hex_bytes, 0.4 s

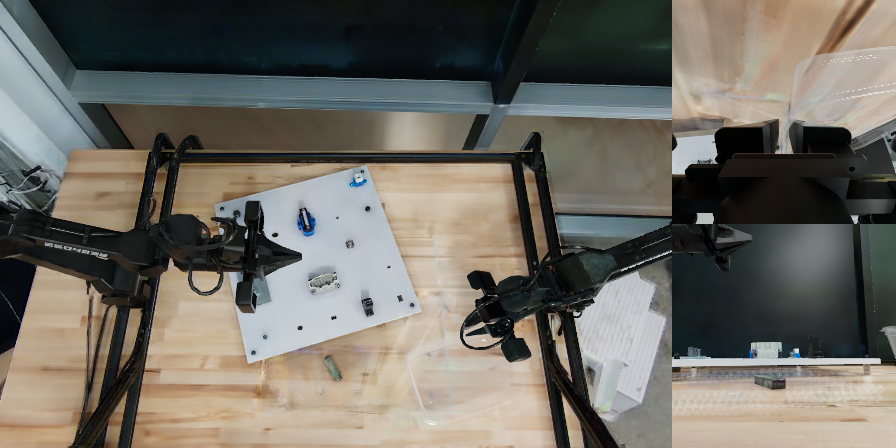R 271 991 210, -61 74 -26, 29 -10 -95, 9. Camera 1049, 0 91 41, 100 0 0

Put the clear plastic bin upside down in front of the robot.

5BA7304E69AB9FC600FFF
